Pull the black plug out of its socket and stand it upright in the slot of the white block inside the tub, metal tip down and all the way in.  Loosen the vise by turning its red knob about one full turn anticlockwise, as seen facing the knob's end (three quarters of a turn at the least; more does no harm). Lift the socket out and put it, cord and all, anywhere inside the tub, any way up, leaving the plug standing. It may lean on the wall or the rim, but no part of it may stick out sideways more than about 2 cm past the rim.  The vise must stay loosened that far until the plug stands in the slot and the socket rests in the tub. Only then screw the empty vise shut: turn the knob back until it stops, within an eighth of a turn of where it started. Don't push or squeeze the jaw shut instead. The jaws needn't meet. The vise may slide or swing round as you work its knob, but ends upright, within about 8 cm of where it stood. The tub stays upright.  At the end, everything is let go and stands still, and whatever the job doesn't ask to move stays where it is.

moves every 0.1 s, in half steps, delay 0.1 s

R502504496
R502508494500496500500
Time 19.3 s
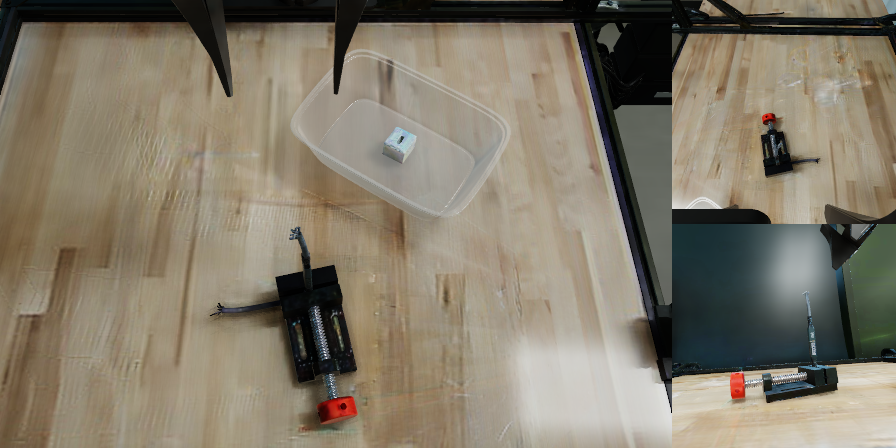C563 R492589319502567426400501499074

R504522482498490500494
R506540474498484502494
R508570464502480502486
R508596460506474504492
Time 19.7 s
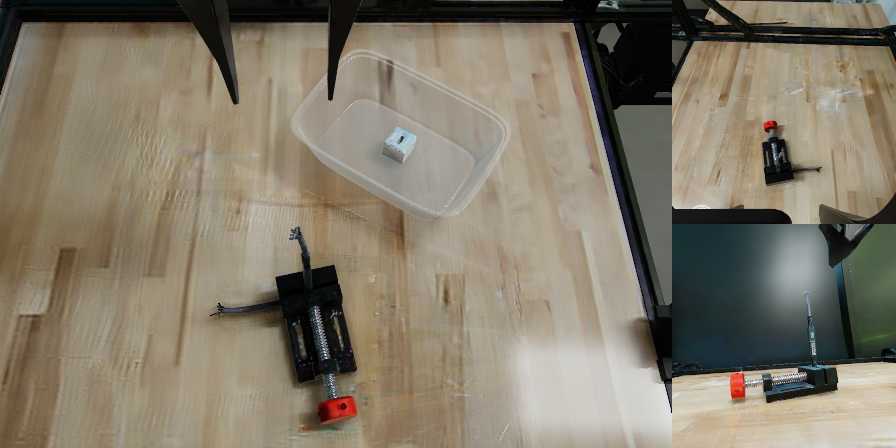C563 R492589316504564424400501495064

R508596462508476502494
R508594464506476502495
R510588462504476502486
R510586464504478502500
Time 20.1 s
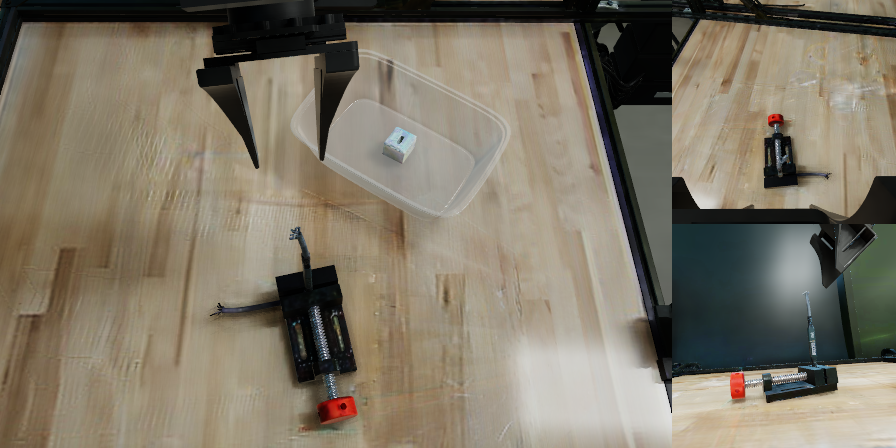C563 R493602311511567427401501486044

R510592464506482502496
R508586468506486502492
R506576470504490502500
R504558480502492500500
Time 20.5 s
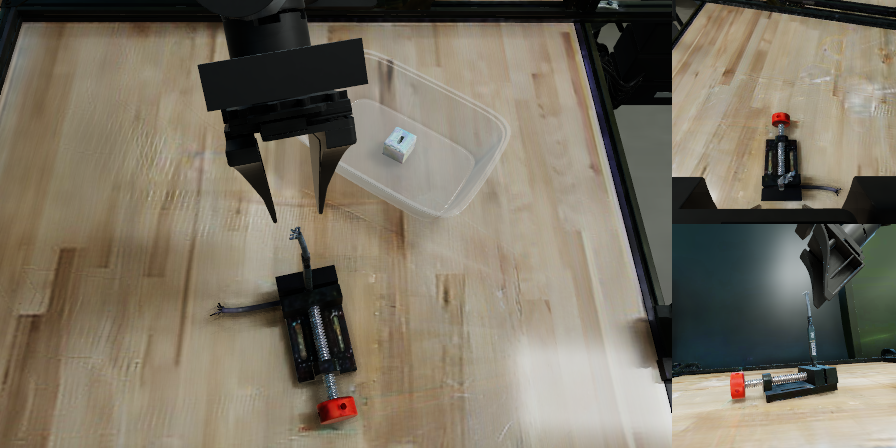C563 R494613305516569429402500479038

R506550484502494500500
R506548488
R506550490506496500500
R506552496508496500500
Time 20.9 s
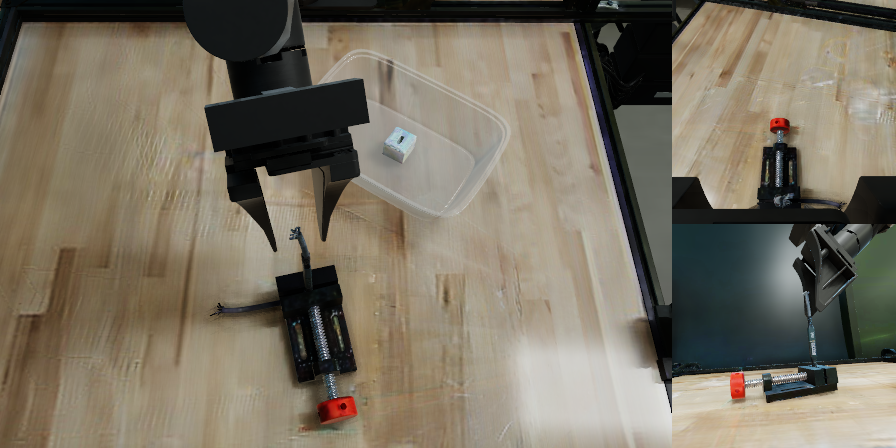C563 R494617301516567428403500478038

R508550500510498500500
R506544504508498500500
R506544504510498500500
R506544502510498500500
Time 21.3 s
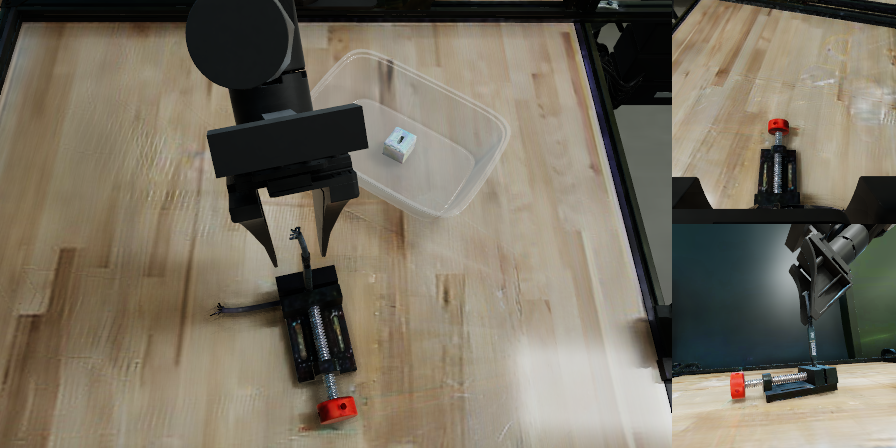C563 R494620299516568428403500478038

R508548502510498500500
R508542504510498500500
R508532506508498500500
R506528506508498500500
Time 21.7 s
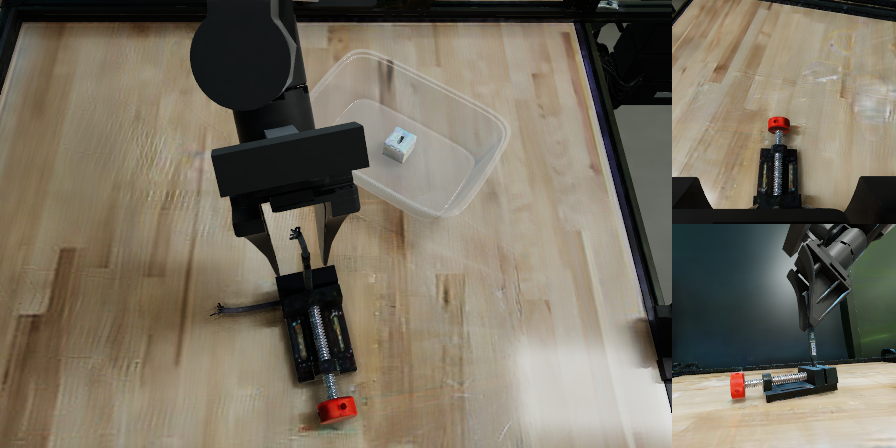C563 R495623299517569429403500477038

R504526506506498500500
R504526508506498500500
R504524508506498500500
R504520508
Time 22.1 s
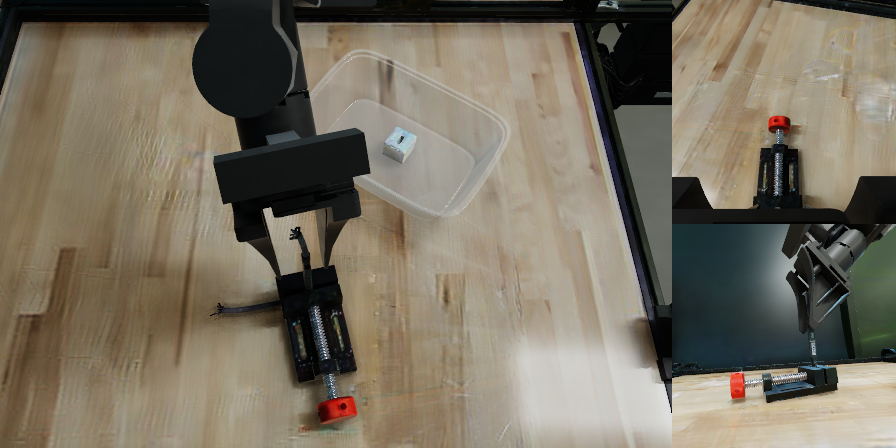C563 R495624298517569430403500477038

R502516508
R500510506
R500504504
hold
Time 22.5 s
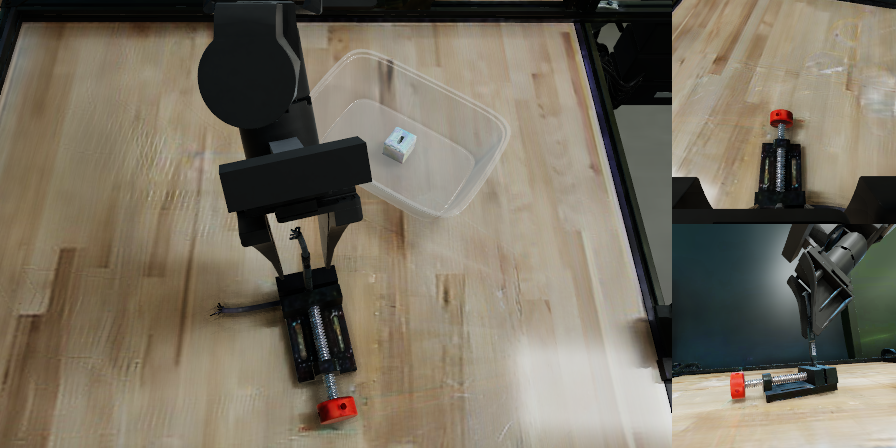C563 R495626299517571431403501477038

hold
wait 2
R500498500500500500462
R500498500500500500462
R500498500500500500476
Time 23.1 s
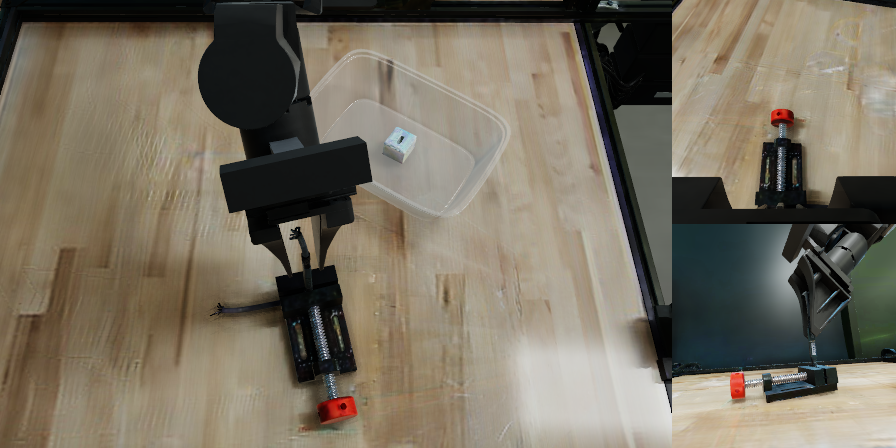C563 R495626300518571432403501476015

R498498500500500502495
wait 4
R500496498
R502494498
R504490492
R504484488
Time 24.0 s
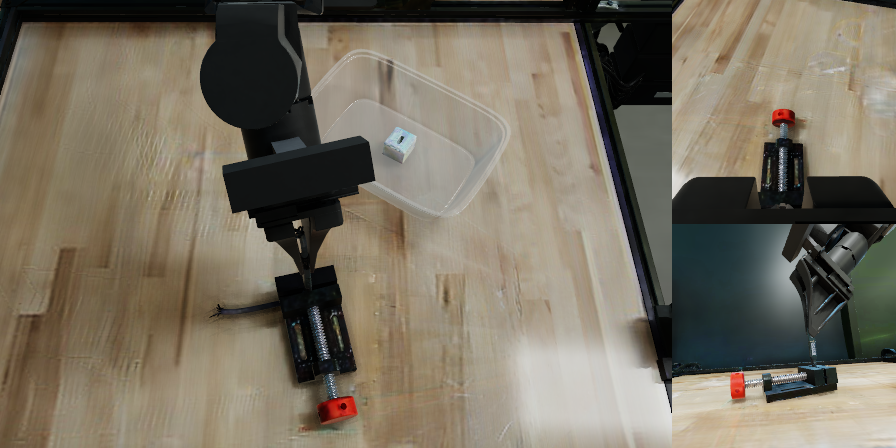C563 R496626300518571432403501476005

R504476484
R504468480
R504460480
R504450480
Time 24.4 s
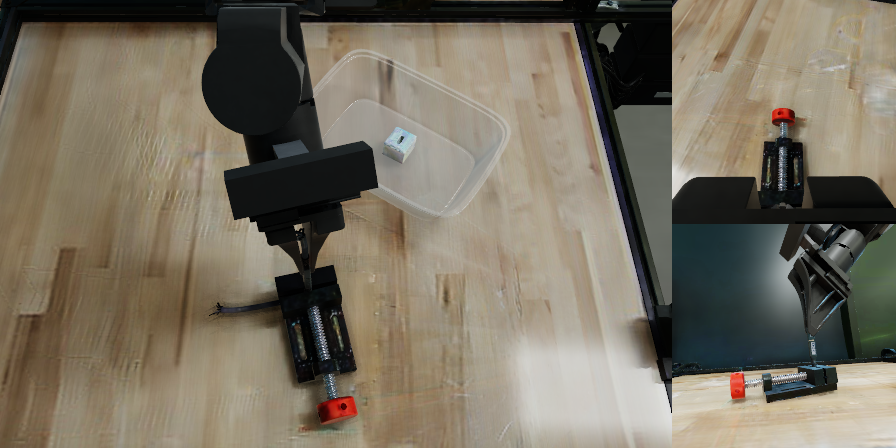C563 R496626299517573434403501476005

R504448484494500498496
R504446486492500498496
R504448484490500498496
R504456488490500498496
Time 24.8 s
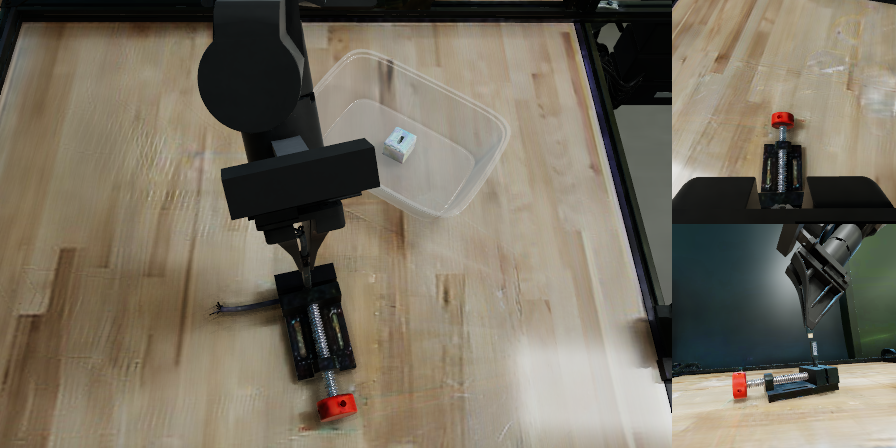C563 R496623299517574435403501476005

R504466496492500498496
R504468496494500498496
R504468496494500498496
R504470496494500498496
